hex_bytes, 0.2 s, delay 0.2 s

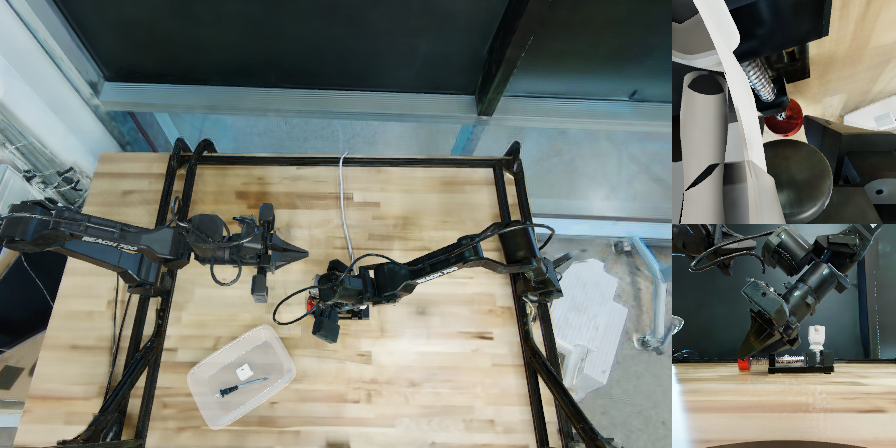R -53 997 245, -67 74 1, -21 -17 -96, 37. Camera 1025, 0 91 42, 100 0 0

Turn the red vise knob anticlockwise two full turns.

7FA7FD8028437CF30B705
